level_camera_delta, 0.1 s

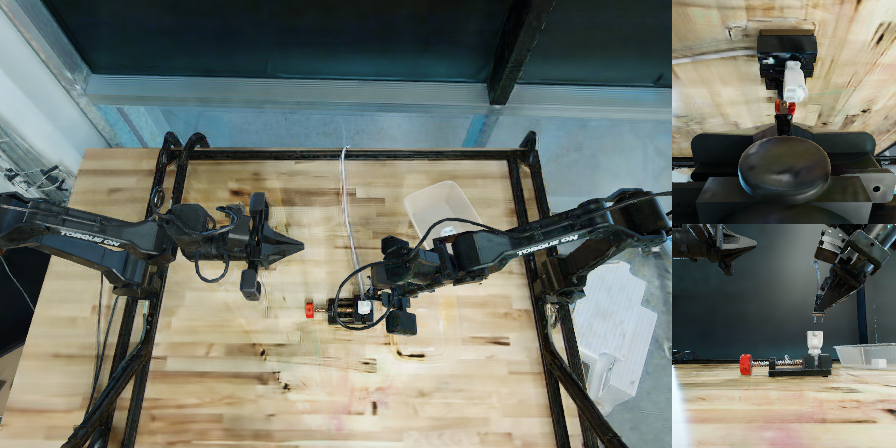R 61 876 261, -63 77 -2, 1 -1 -100, 12. Camera 999, -1 90 43, 100 2 0

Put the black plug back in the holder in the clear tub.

R523499522500498500488
